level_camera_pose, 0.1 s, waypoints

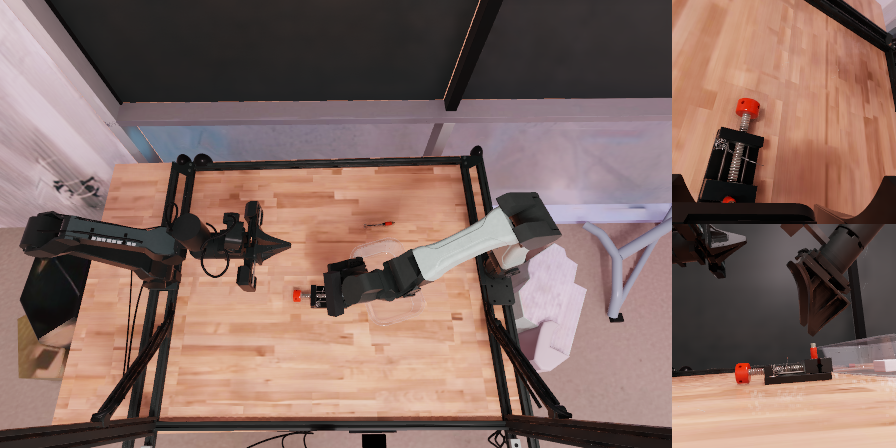R 21 966 284, -67 68 28, -11 -46 88, 55. Camera 1062, 1 91 41, 100 -1 0
R505742321433568528489454588055

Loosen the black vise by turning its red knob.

R497738315427555540500442581054
